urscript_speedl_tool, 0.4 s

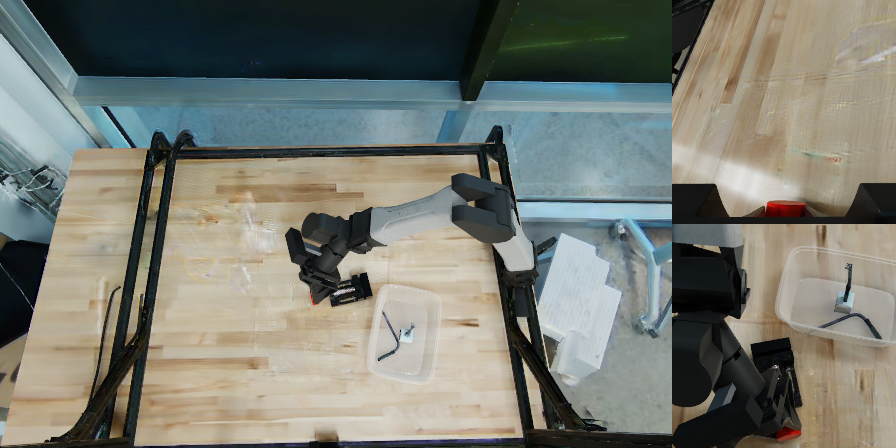R -42 1045 274, -57 65 -50, -24 46 86, 31. Camera 1074, 0 92 40, 100 0 0

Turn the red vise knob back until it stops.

speedl(in_tool([0.002, -0.004, -0.002, -0.54, 0.02, -0.47]), a=5)
rq_move(194)
